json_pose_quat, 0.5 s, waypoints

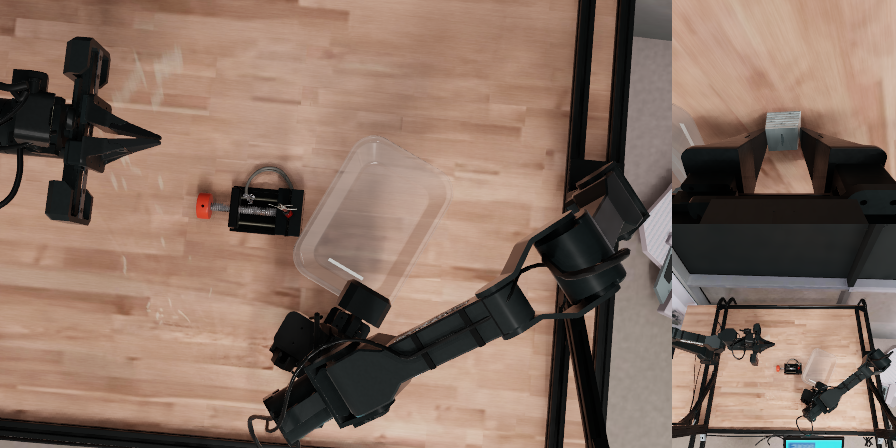R 346 220 18, 22 -10 -97, 42 91 0, 30. Camera 336 136 1054, 1 -7 -100, -100 -10 0
{"arm": {"position": [0.346, 0.220, 0.018], "rotation": [0.121, 0.212, 0.969, -0.026], "gripper": 0.030}}

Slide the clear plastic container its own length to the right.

{"arm": {"position": [0.345, 0.219, 0.017], "rotation": [0.120, 0.213, 0.969, -0.026], "gripper": 0.051}}
